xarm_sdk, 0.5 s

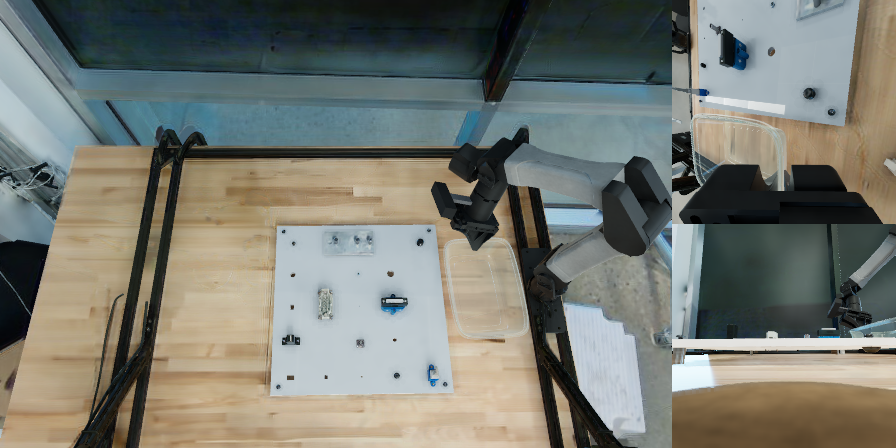R 156 -88 67, 24 44 -86, 7 -90 -44, 5. Camera 485 283 1040, -1 -40 -92, -100 0 1
arm.set_servo_cartesian([156.3, -88.3, 67.1, -153.2, -14.5, -2.6])
arm.set_gripper_position(60)

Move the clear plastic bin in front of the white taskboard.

arm.set_servo_cartesian([143.5, -23.4, 62.7, -152.4, -13.5, -5.7])
arm.set_gripper_position(0)
